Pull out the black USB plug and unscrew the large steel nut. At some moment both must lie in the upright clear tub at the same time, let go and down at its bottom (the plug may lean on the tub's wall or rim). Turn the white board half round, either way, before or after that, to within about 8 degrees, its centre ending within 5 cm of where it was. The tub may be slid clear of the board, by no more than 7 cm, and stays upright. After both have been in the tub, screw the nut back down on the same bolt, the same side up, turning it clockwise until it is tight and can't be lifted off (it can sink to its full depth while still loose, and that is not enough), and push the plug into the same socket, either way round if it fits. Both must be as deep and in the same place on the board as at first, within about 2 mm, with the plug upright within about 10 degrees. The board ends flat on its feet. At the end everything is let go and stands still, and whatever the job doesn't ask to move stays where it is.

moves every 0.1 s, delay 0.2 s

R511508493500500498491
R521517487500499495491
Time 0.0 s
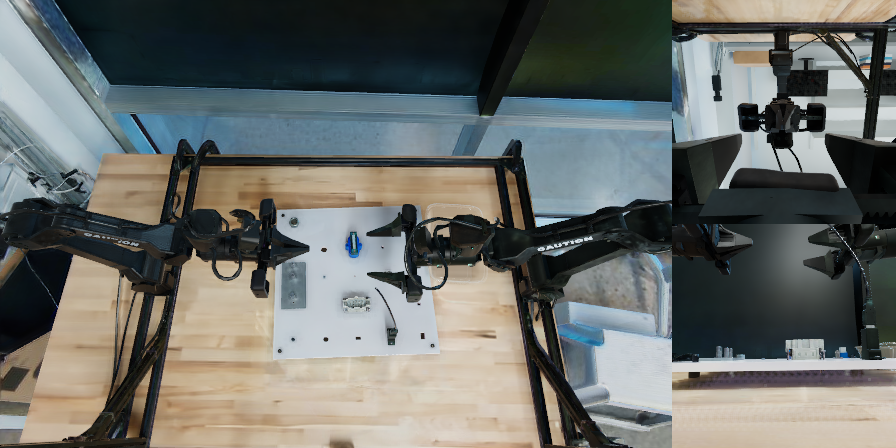C565 R517702325401510499501500400080

R525521485500499494493
R525521486500499495489
R526521484500499495490
R525521485500499495494
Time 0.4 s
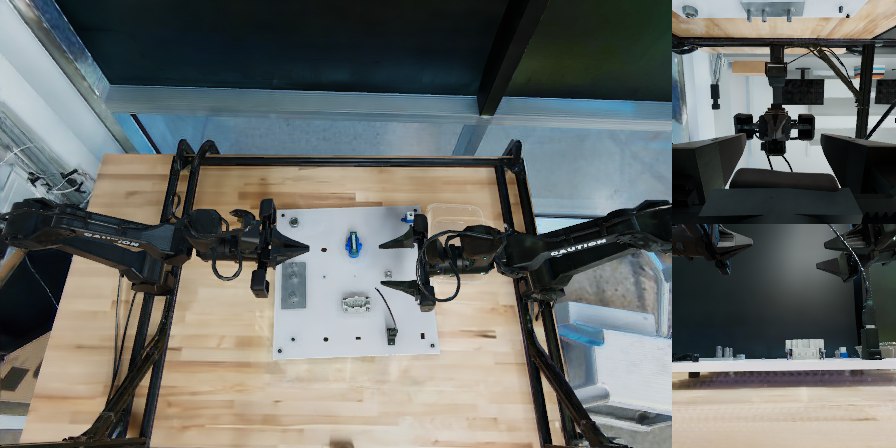C565 R523706322401515498502500400072

R525521485500499494489
R525522485500499494490
R523520486500500495493
R520523484500500494489
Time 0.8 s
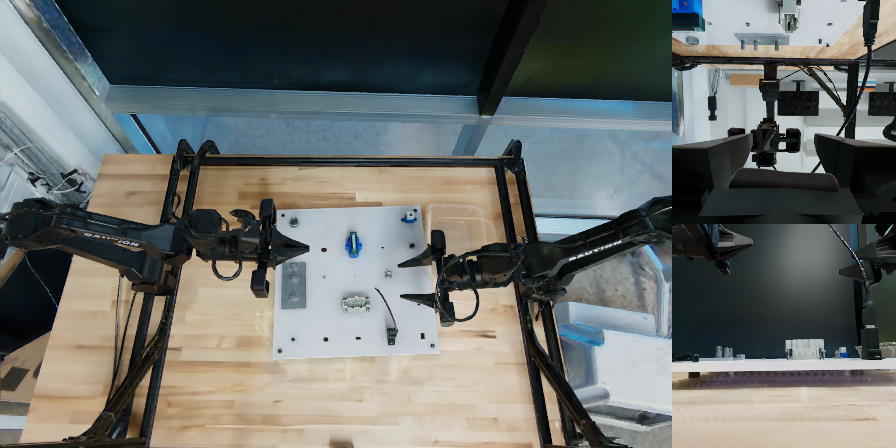C565 R535715315402522496504501400057

R519525482500499493490
R513519487500499495494
R503520486500500495494
R497524484500500494494
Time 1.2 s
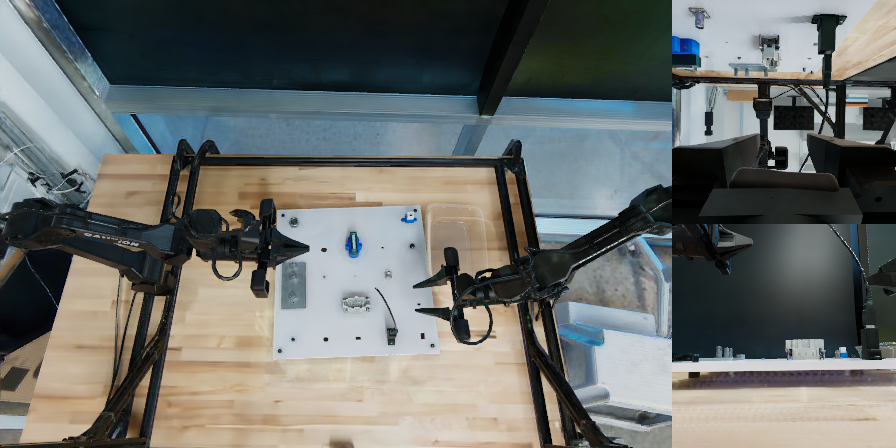C565 R543723309405530496505502400045

R497526482500500493500
R494521486500500494494
R492515489500500496494
R492511492
